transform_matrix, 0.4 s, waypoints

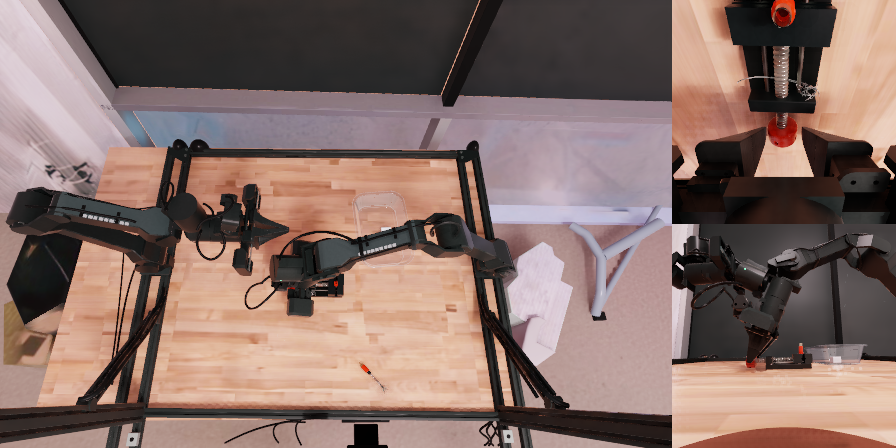R 533 53 27, 37 -4 -93, 2 100 -4, 39. Camera 464 319 1017, -4 -41 -91, -100 0 4
matrix: -0.929 0.021 0.371 0.533 0.006 0.999 -0.040 0.053 -0.371 -0.035 -0.928 0.027; gripper: 0.039

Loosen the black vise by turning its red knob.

matrix: -0.935 0.023 0.355 0.533 -0.157 0.869 -0.470 0.055 -0.319 -0.495 -0.808 0.025; gripper: 0.038
